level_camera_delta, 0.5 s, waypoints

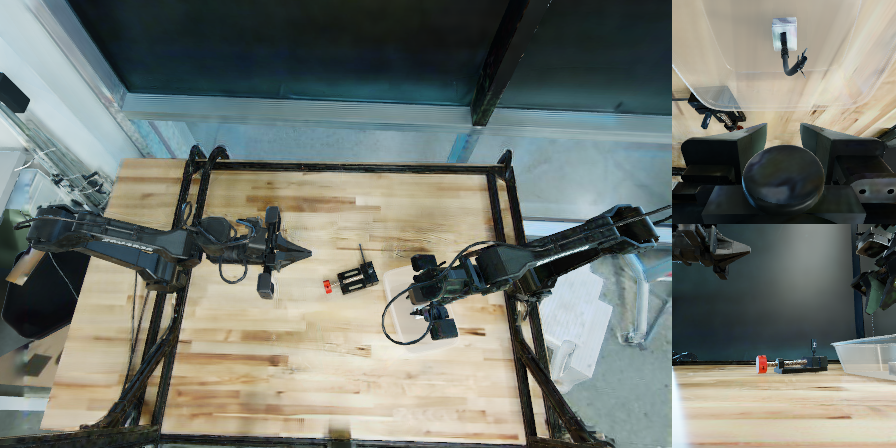R 170 908 211, -50 86 -8, 18 1 -98, 33. Camera 1027, -1 91 42, 100 1 0

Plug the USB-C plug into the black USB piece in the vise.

R508531501501497487499
